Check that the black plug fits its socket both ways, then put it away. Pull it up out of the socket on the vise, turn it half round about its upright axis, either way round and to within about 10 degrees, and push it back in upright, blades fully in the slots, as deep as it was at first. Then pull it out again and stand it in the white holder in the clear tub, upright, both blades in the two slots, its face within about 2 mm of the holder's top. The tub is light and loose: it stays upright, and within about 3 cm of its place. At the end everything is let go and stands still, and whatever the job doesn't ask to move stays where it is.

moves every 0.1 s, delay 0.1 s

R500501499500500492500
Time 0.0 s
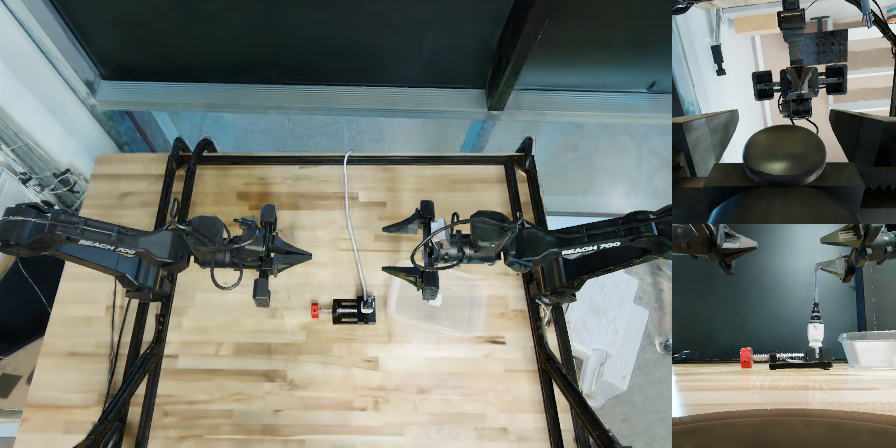C565 R513695329401510503496490401080

R499502497500500484500
R498504495501499480493
R498506493501499479493
R497505490501499479491
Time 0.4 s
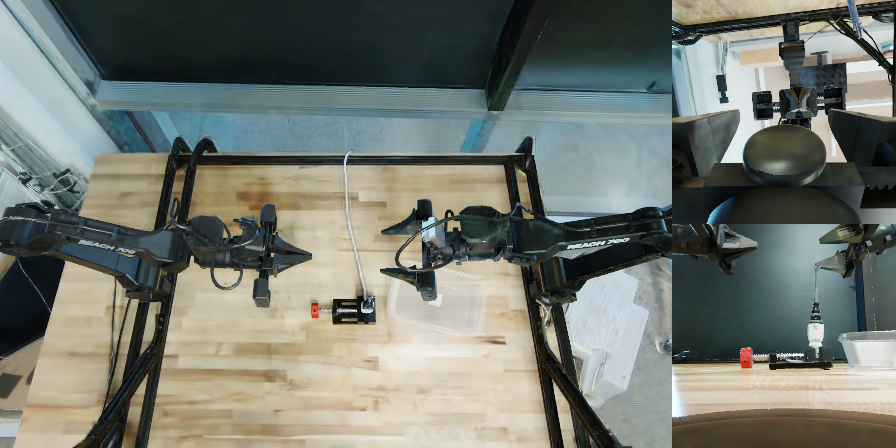C565 R513696328405531503494491401076

R497506489500500479495
R496506488500500480494
R495507487500500480500
R495508486501499480494
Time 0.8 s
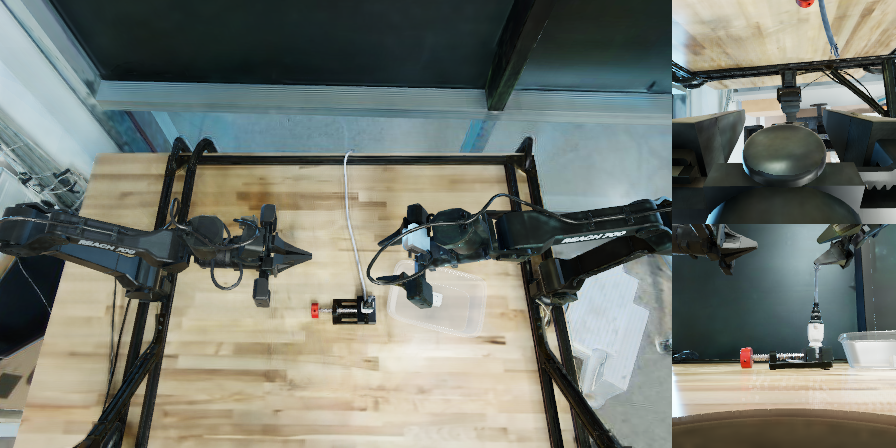C565 R511698323417556502493493400068

R496507486501499479495
R496508487500499479493
R496508487500499479495
R496509488500499480494
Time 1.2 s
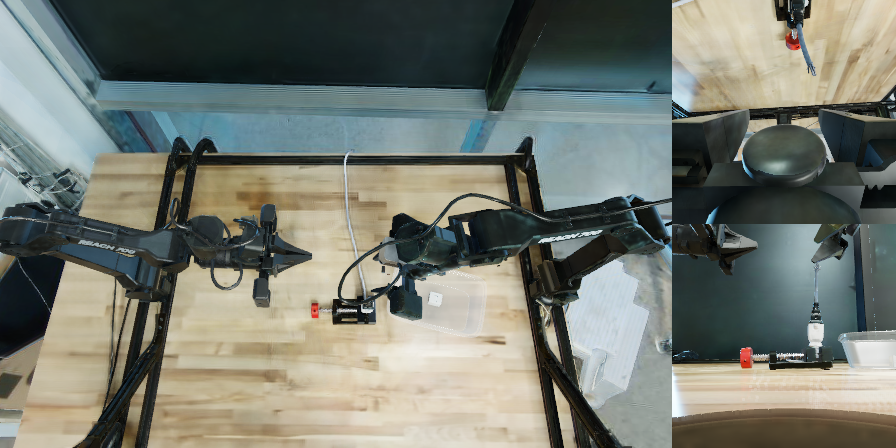C565 R510701318434575502493496400061

R497508489500499480500
R499517492500499480494
R500526493500498479495
R500532496500498481493
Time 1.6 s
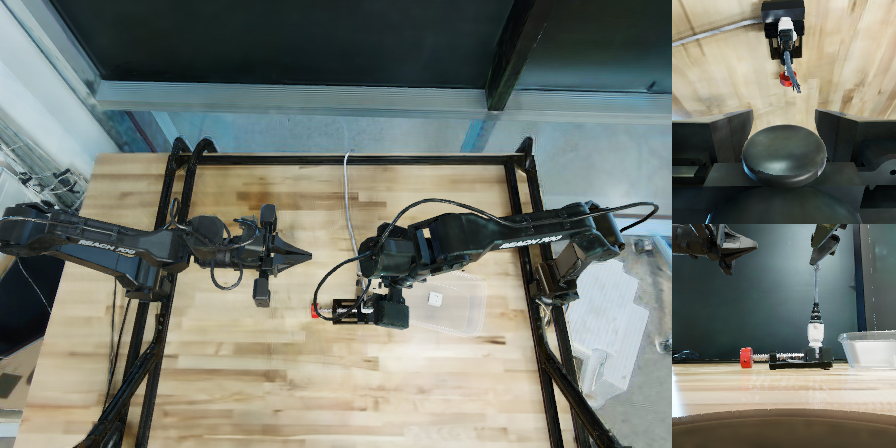C565 R509706314461592501493499400053

R500530499500499484500
R501526500500499487500
R501515500500500493500
R501511500500500495500
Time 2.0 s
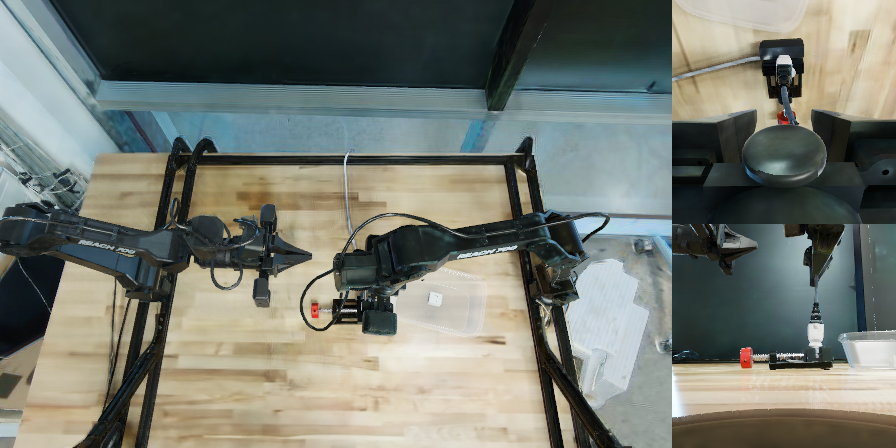C565 R509717313480598501494500400048

R501512500500500494500
R501513500500499493500
R500511500500499494500
R500509501499500496500
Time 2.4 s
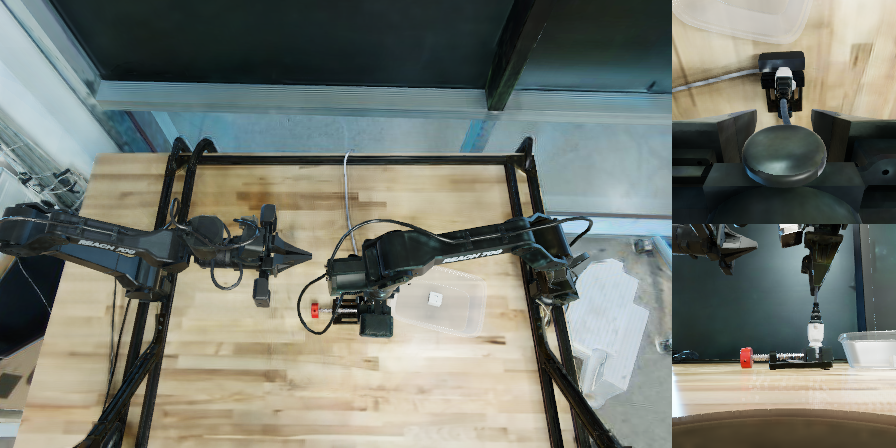C565 R509722313489599501495501400048

R500507501499500497500
R501506501500500497500
R500506500500500497500
R500506500500500497500
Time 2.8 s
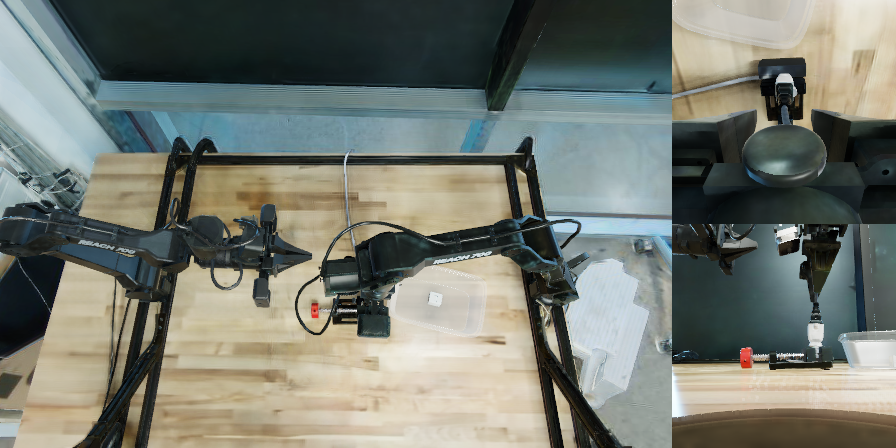C565 R509725313494600500495500400048

R500505500
R501503500
hold
hold
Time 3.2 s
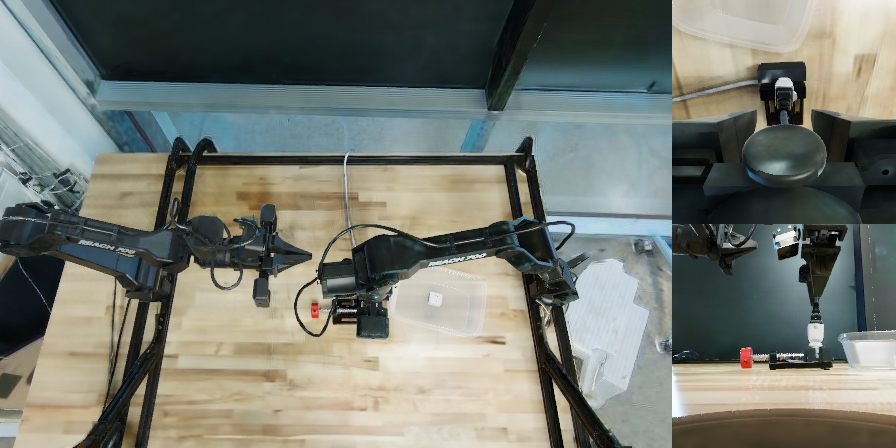C565 R510727313496600501495500400048

hold
hold
R500505501500500498494
R500509501500500498494
R500510500500500499490
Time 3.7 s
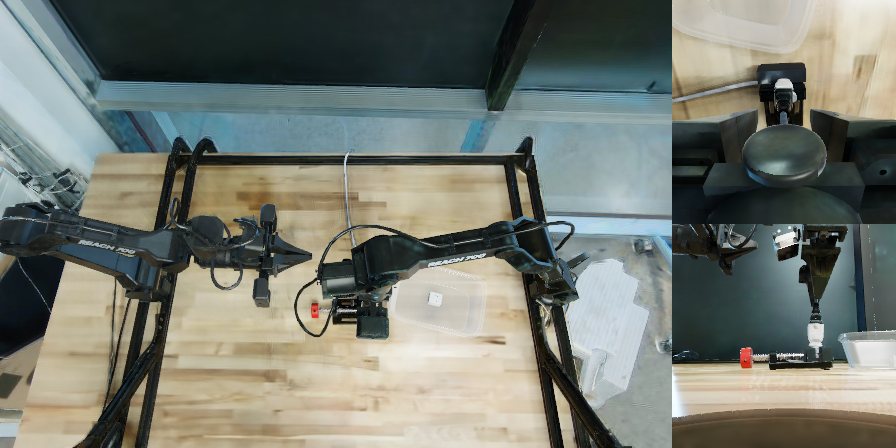C565 R510728313497600501495500400044

R500509500500500500493
R499504500500500500488
R500502501500500500491
R500501500500500499467
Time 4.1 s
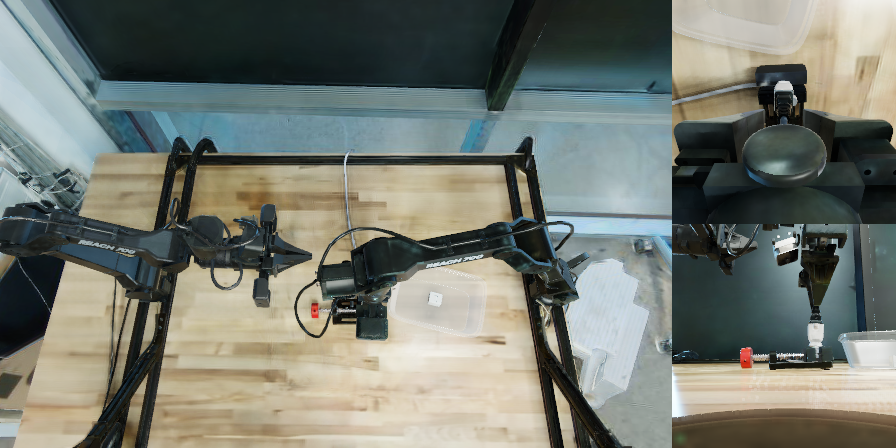C565 R510730313496600500495500400034

R500501500500500499471
R500502500500500500484
R501502500500500500491
R501502500500500499491
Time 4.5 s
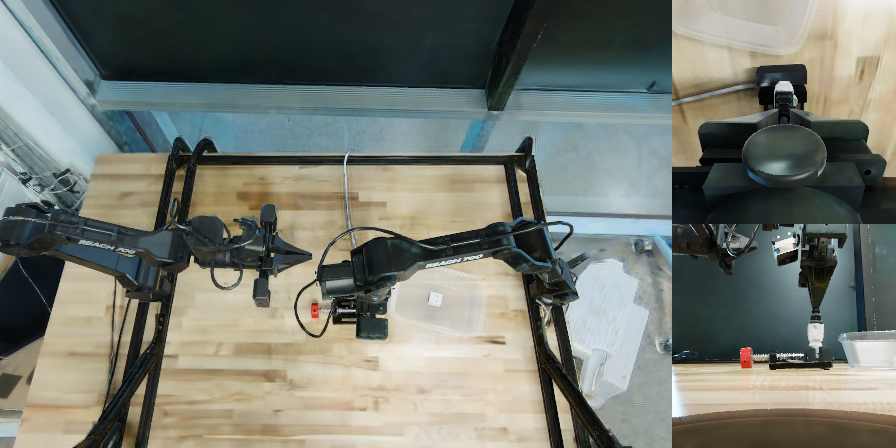C565 R510730313497600500495500400010

R500501501500500499491
R500497501
R501493500
R500487501
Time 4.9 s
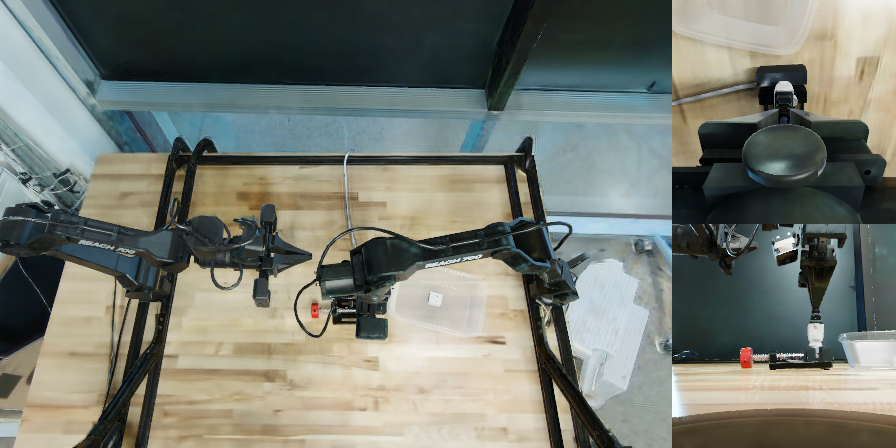C565 R510729313497600500495500400010

R500484501
R500487501500495501491
R500493500501490501491
R499498500502471500491
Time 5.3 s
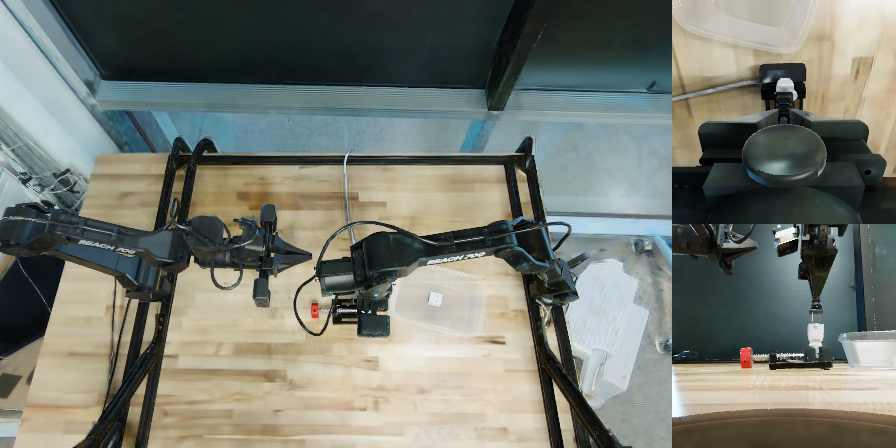C565 R510724313497600500500500400010

R499499501503454500491
R500500501503445500491
R500500501503445500491
R499500500503446500491
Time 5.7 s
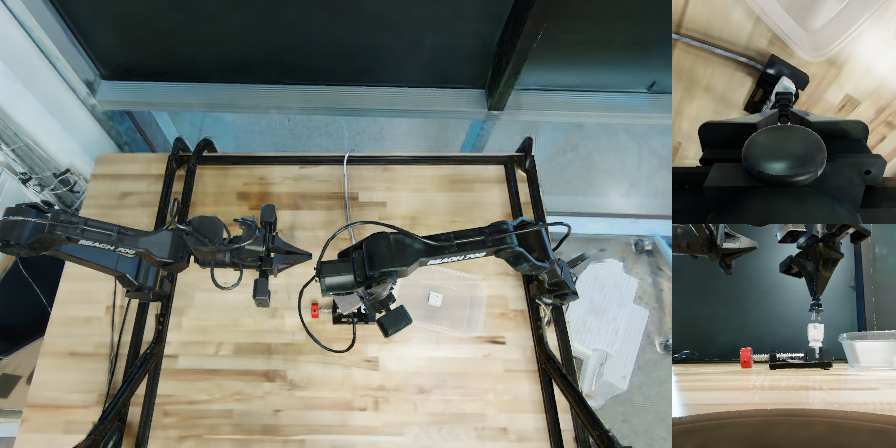C565 R510724313498600500550501413010

R499500501503446500491
R499499501503445500491
R499499500503445500491
R499500500503446500491
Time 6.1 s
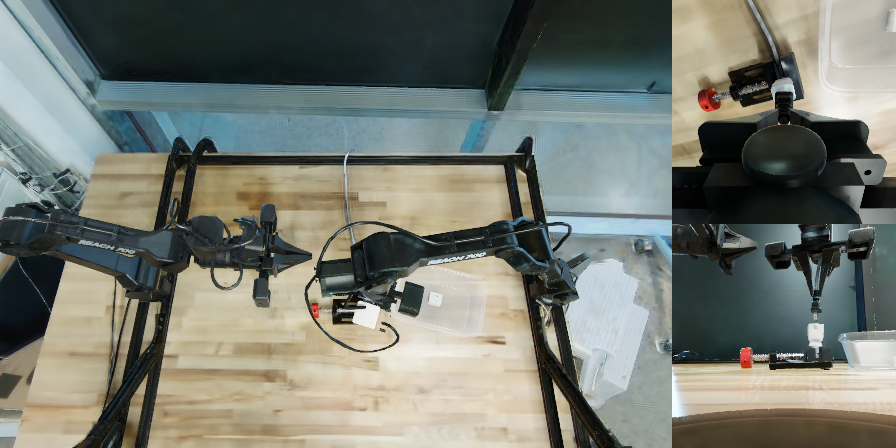C565 R510724314498600501596503472011

R499500500503446500491
R500500501503446500491
R499500500503445500491
R500501500503445500491
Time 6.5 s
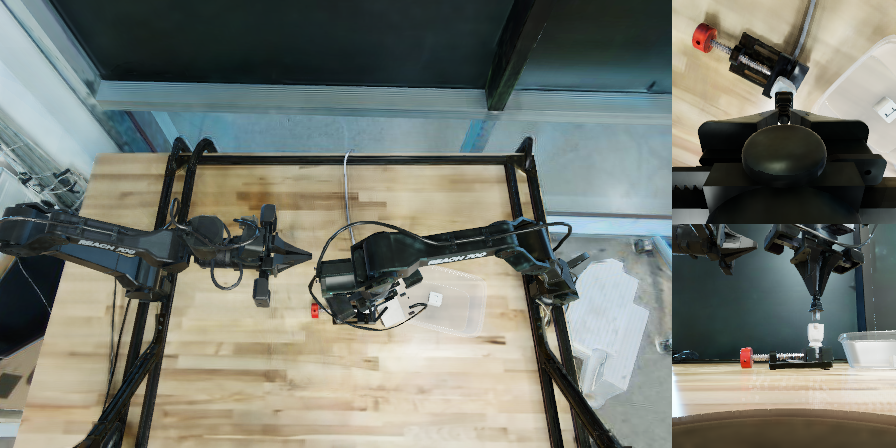C565 R509724314497600501584502554011

R499500500503446501491
R499500500503446500491
R500499499503445500491
R500500499502466500491
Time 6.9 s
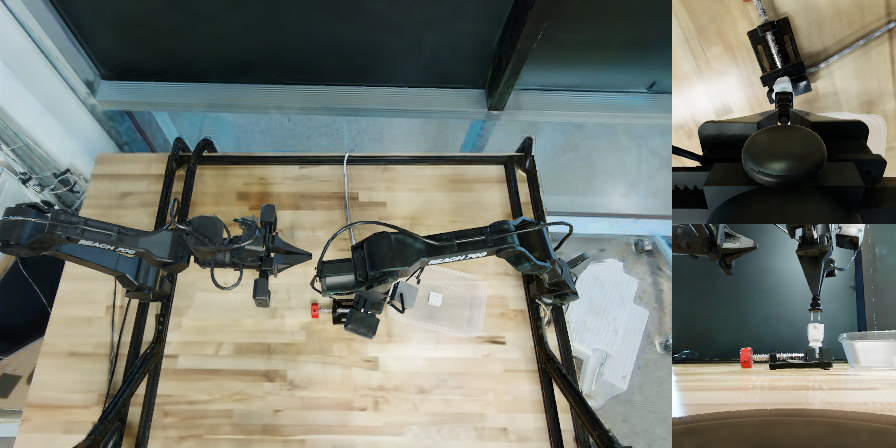C565 R508724314497600501533500594011

R500500500501489500491
hold
hold
hold
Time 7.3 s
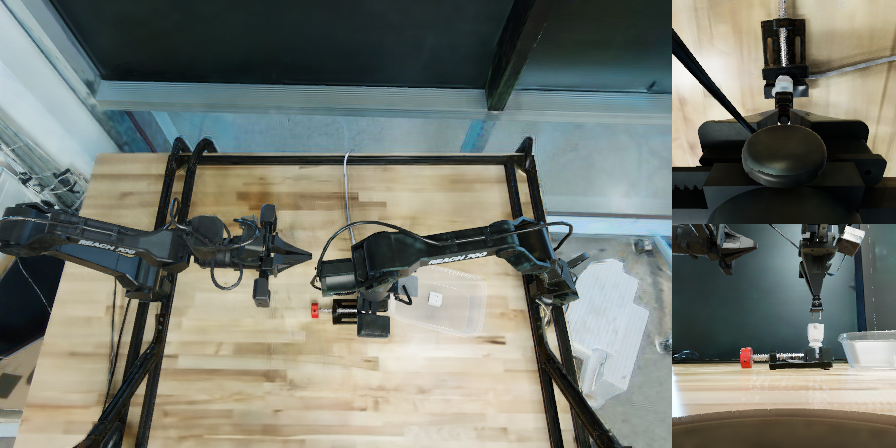C565 R508724314497600501505499600011

hold
R500502500
R499505500500500502491
R499507500
R500506500
R500506500
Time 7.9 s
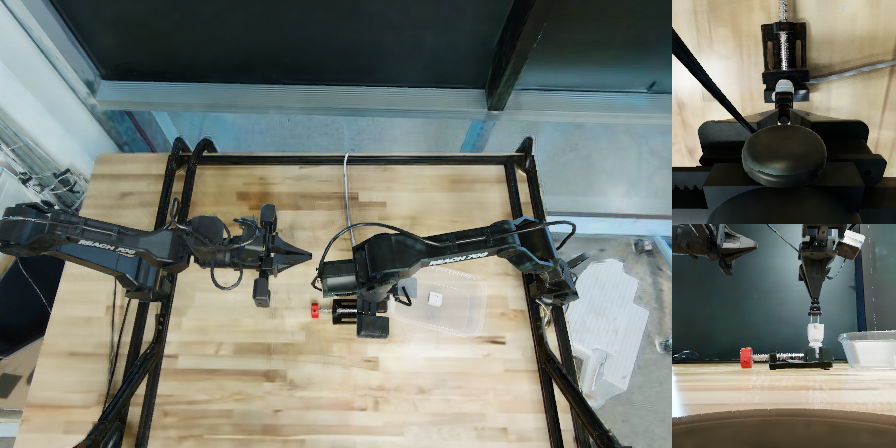C565 R508726314495600501504499600011

R500507501
R499505500
R500504500
R500505500
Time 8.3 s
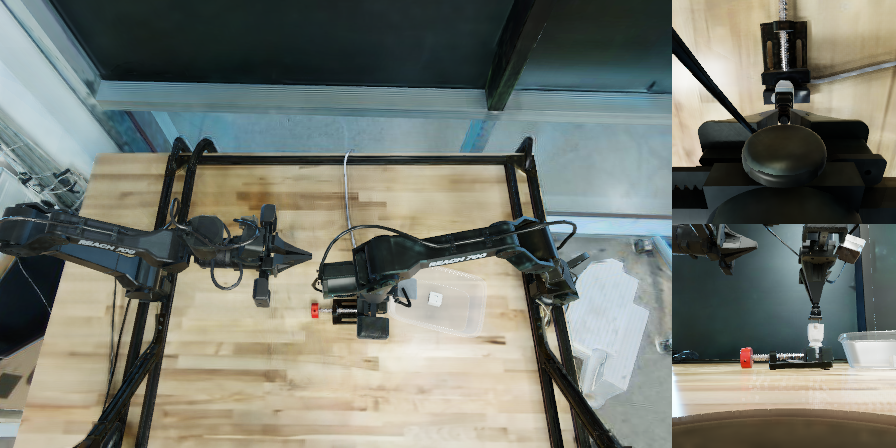C565 R508727314495600501504499600011

R500505500
R500506500
R501507500
R501506500
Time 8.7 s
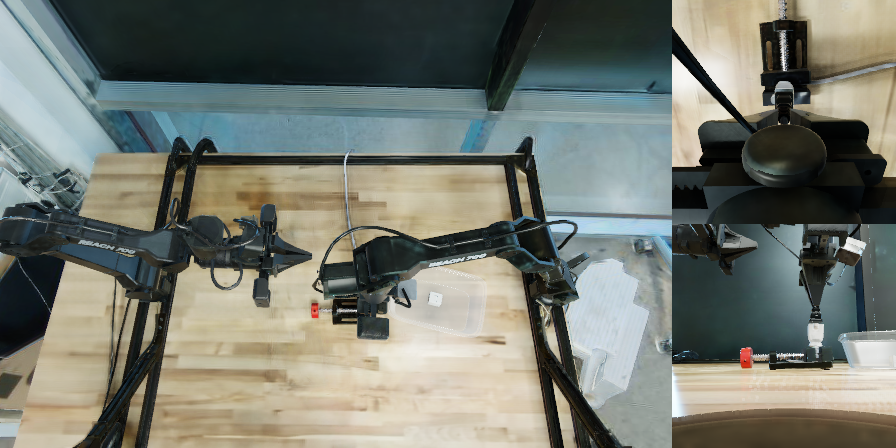C565 R508729314495600501504499600011

R500502500
hold
R500502500
R500502500
R500502500
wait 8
R500496500
R501490500
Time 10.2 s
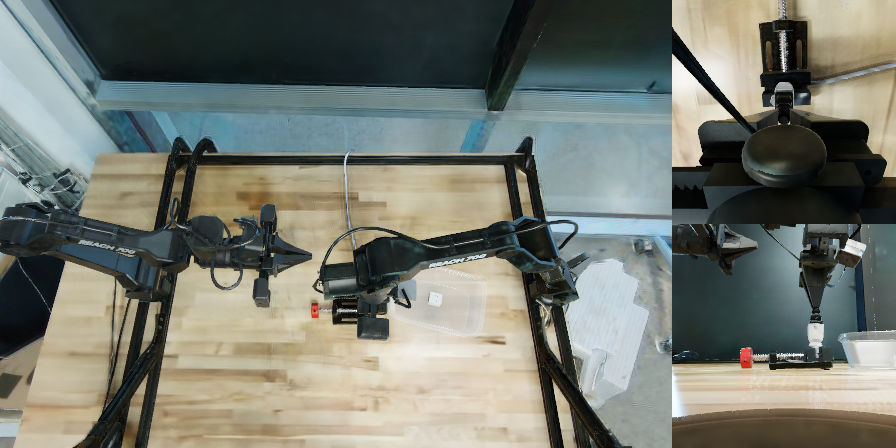C565 R508729314495600501504499600011

R501486500
R501483500
R502487500500508500491
R503493500500516500491
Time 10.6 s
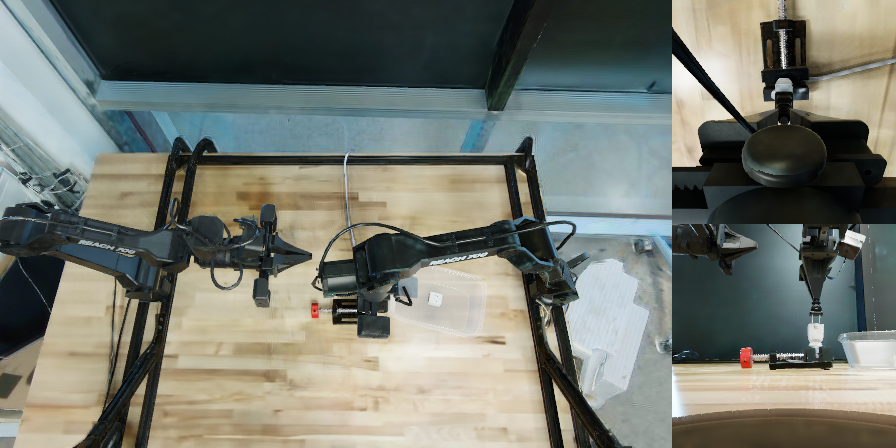C565 R508725314496600501505499600011

R508495502500520500491
R511496503500520500491
R515496503500520500491
R517498504500520500491
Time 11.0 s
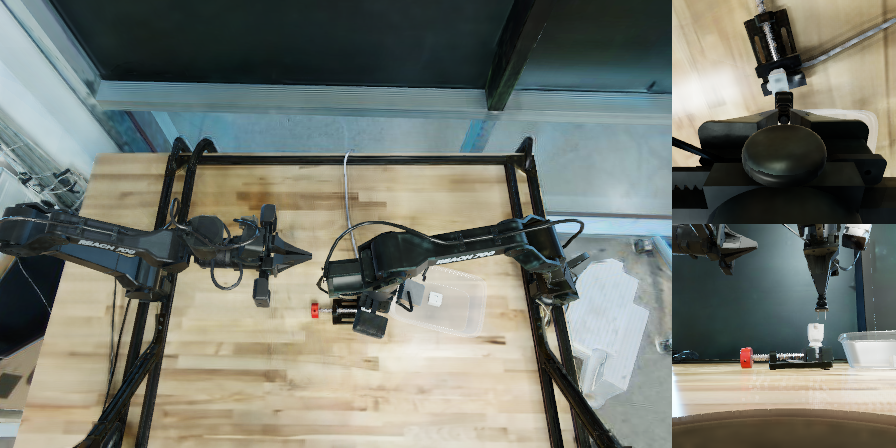C565 R512723315497600503531498595011

R521498505500520500491
R522499505500520501491
R524500505500520501491
R525501505500520500491
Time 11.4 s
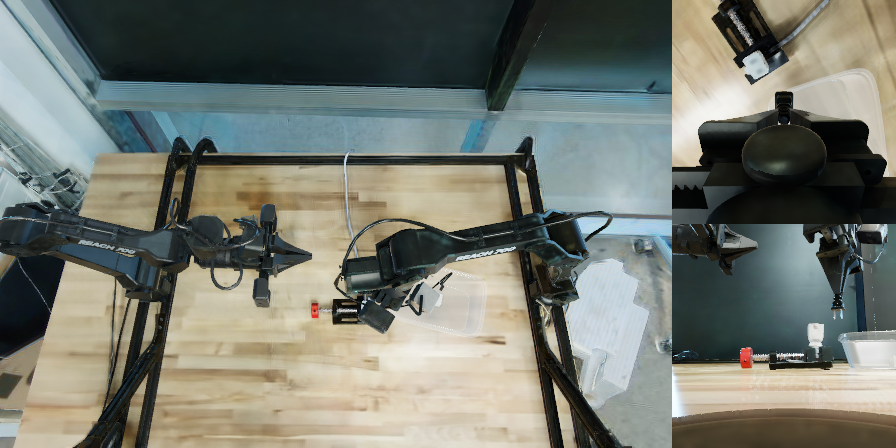C565 R520723316497600505556498583011

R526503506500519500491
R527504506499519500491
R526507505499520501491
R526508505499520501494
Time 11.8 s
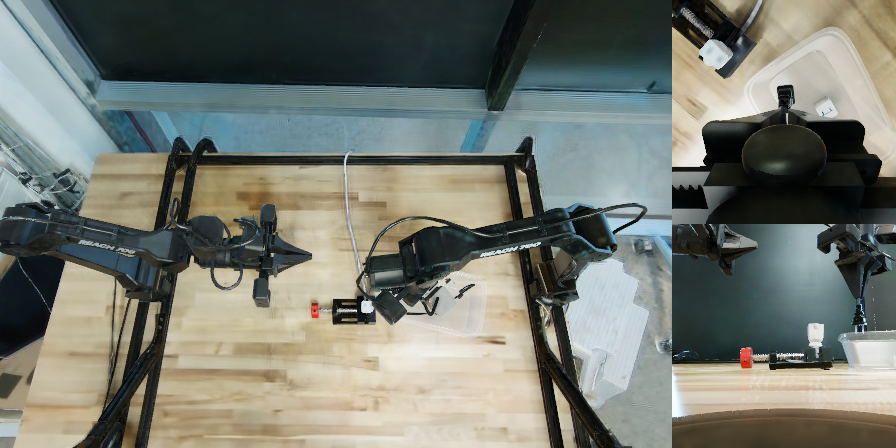C565 R531724319498600505576498565003

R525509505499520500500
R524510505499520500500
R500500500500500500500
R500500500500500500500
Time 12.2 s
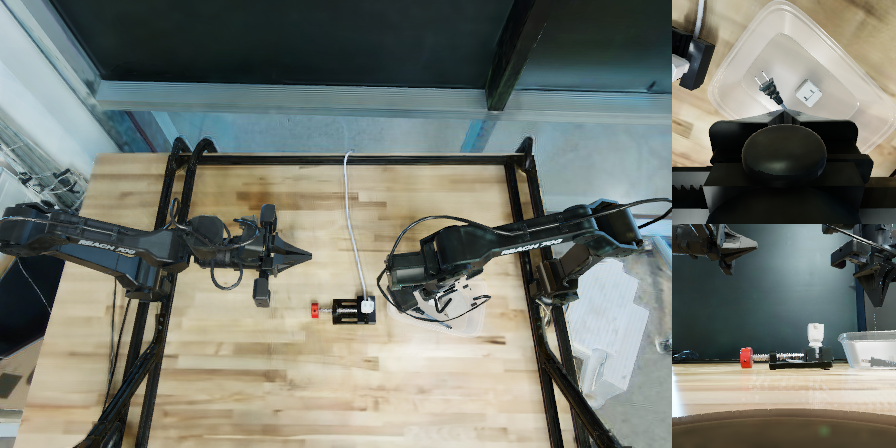C565 R540727321499600506590498544000

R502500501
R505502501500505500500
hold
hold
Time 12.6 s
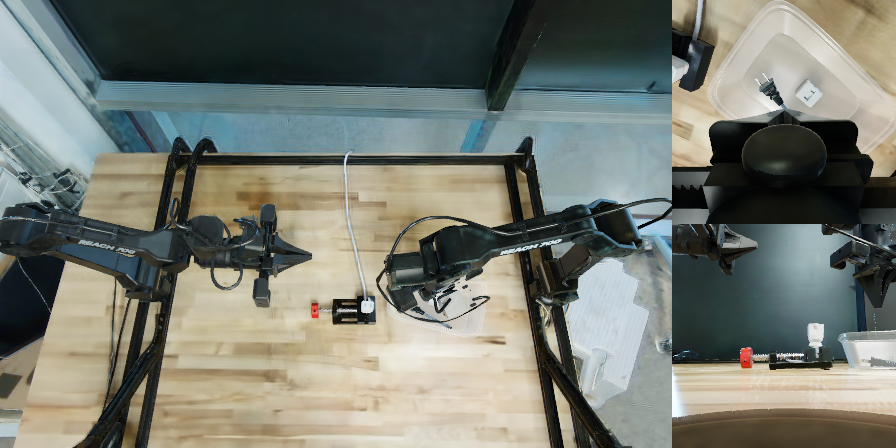C565 R540727321500600506590498544000

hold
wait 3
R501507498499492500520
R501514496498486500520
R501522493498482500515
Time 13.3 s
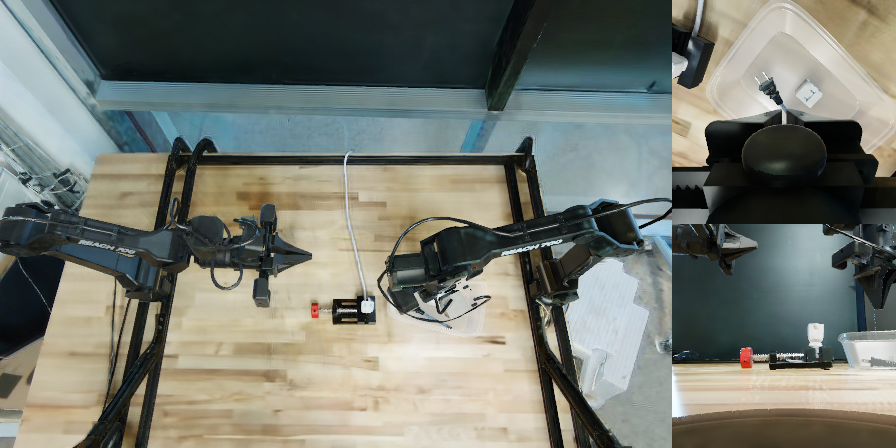C565 R540729320499600505587498549011

R501525491498482501500
R501526490498483501500
R501523491498486500500
R501518493499489500500
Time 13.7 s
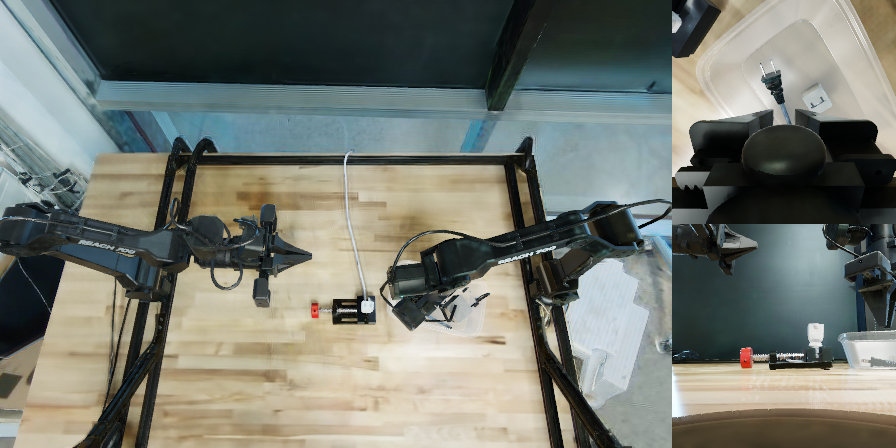C565 R540737317498600502574501567019

R501515496499490501500
R500513497499491500500
R501511498499492500500
R500509498499494500500
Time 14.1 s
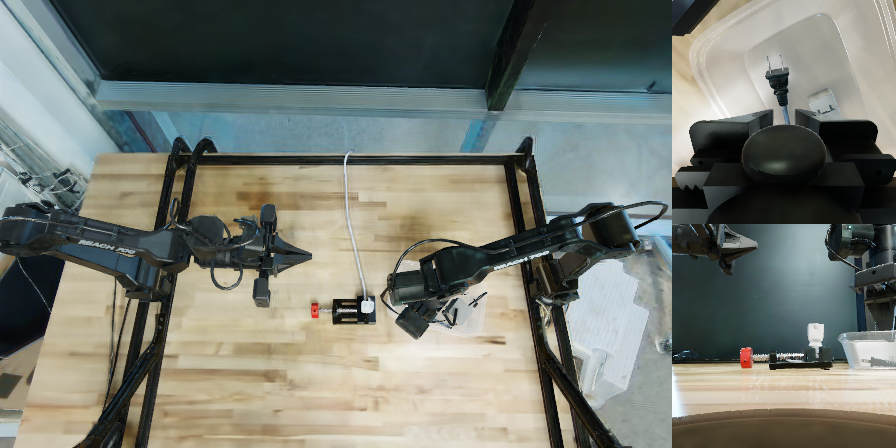C565 R541744315497600499563502577019

R500508498499495500500
R500505499500496500500
R500504500499494501500
R500505500499491500500
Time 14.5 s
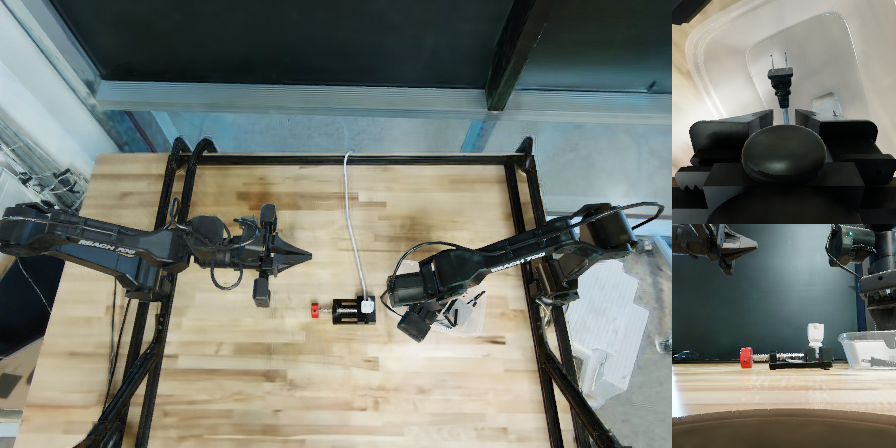C565 R541747315498600498559503581019

R500506500499490500500
R500505500499492500500
R500503499499496500500
hold
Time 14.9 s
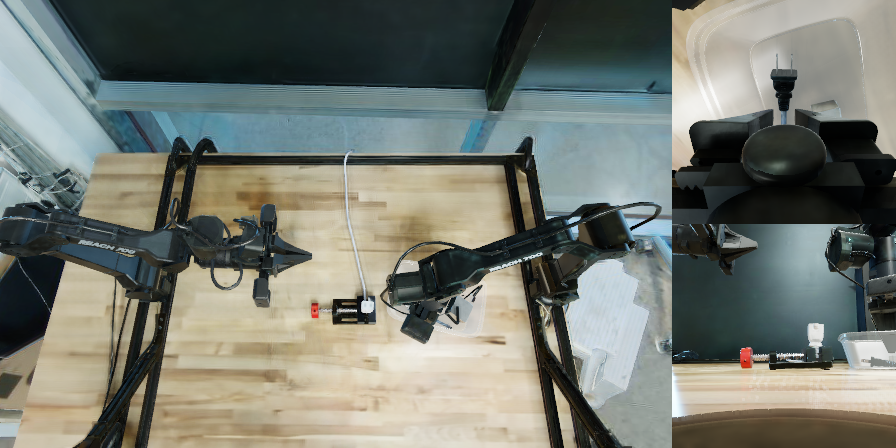C565 R541749315498600496548505588019

hold
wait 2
R499506500
R499513500
R499514500
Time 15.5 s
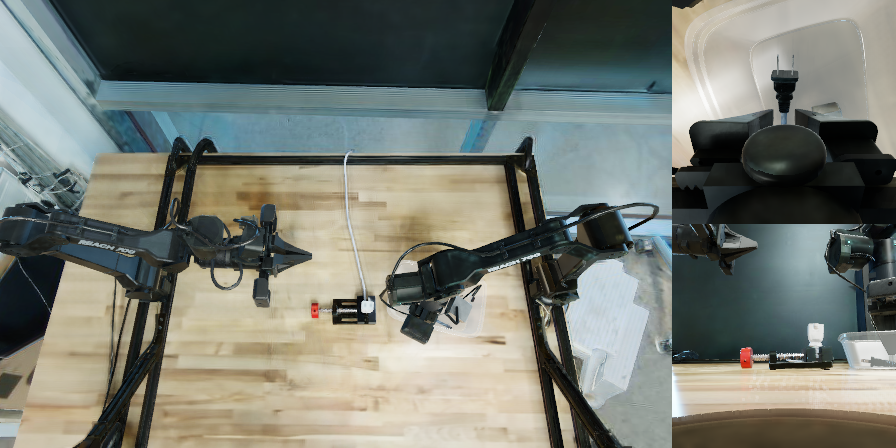C565 R541750314498600496548505588019

R500512500
R500507500
R500504499
R500501500501500501491
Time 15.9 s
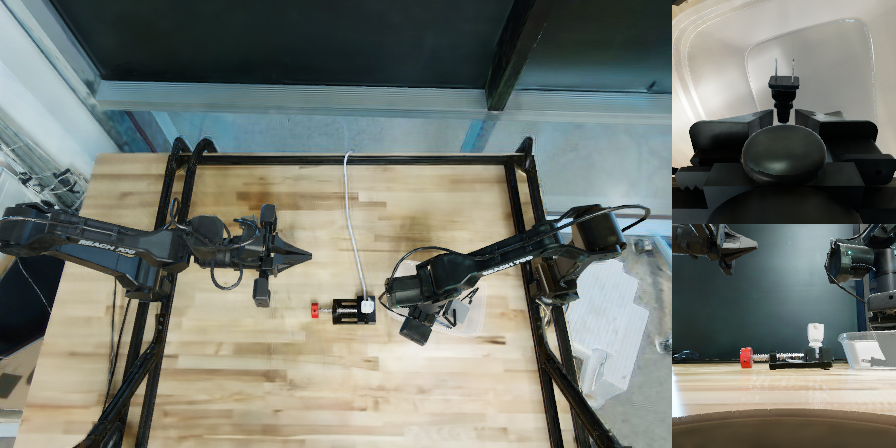C565 R541755314498600496548505588019

R500500500501500500491
R500500500500500500494
hold
hold
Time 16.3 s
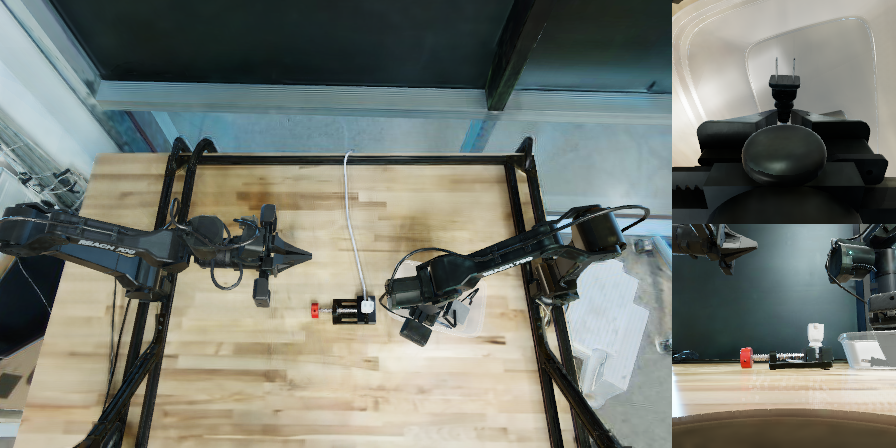C565 R541755314498600496548504588012

hold
R499499500500500500489
R500500500500500500489
R500500500500500500490
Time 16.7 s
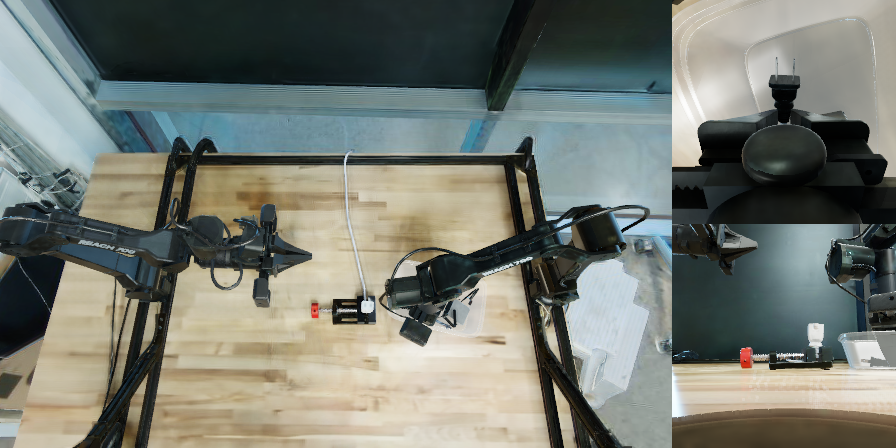C565 R541755314498600496548504588011

R500500500500500500490
R500500500500500500490
R500493500
R500486501
R499473501
R500465502
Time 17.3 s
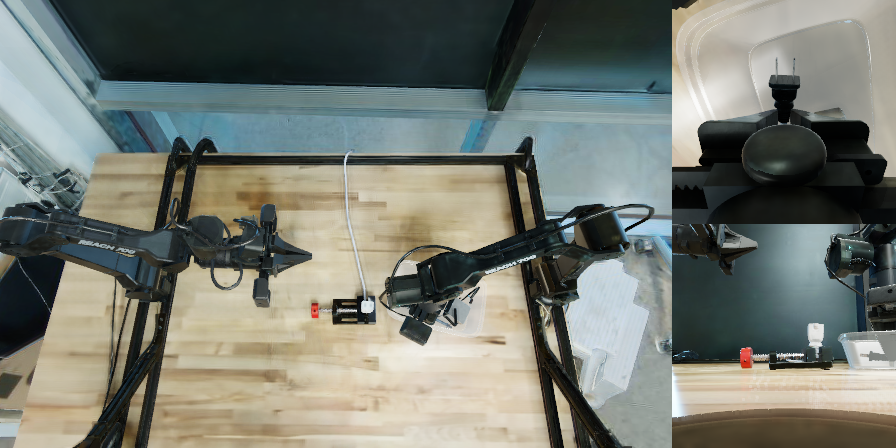C565 R540753314497600496548505588011

R499461502
R499463502
R495469500
R493475499
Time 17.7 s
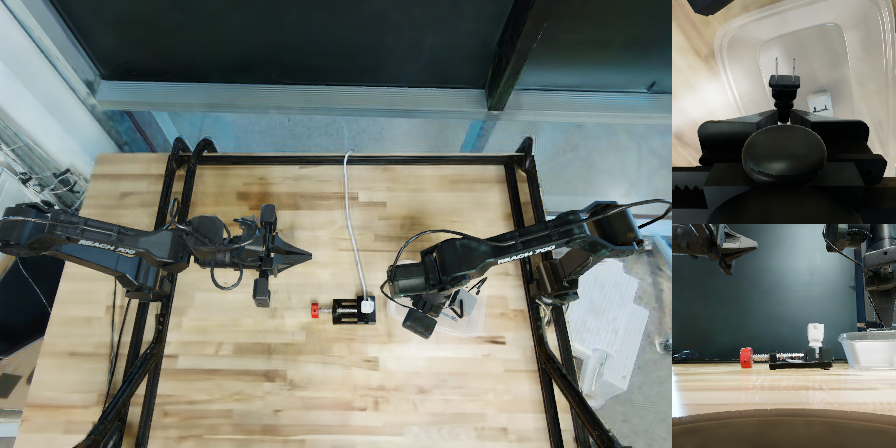C565 R540738315498600496548504588011

R495487499
R498496499
hold
hold
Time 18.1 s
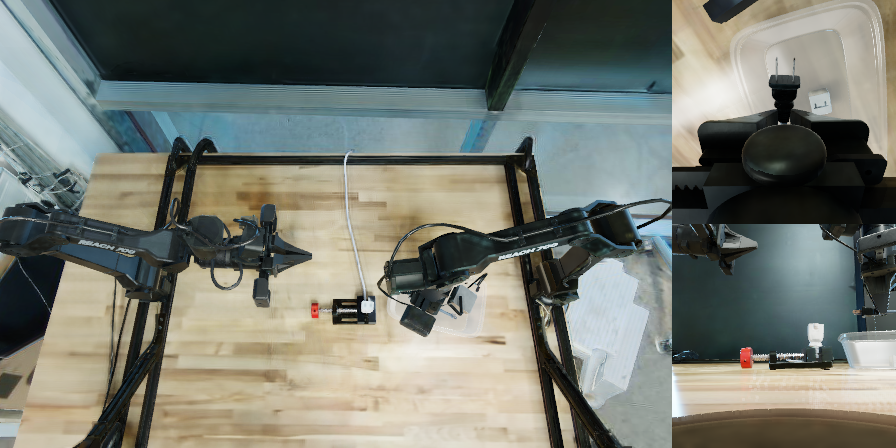C565 R538732315498600496548504588011

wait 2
R488498500502496504490
R477495500504493508490
R467493501505491510490
R464493502505492509490
